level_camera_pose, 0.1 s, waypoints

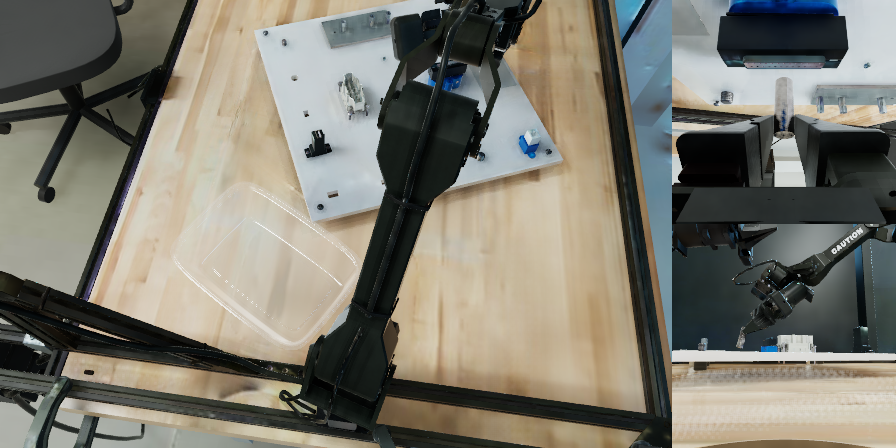R 155 602 667, -21 64 74, -96 0 -27, 16. Camera 692, 0 88 47, 100 0 0
R539651417479564574404500473016

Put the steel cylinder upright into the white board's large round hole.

R538652418480564574404500473000
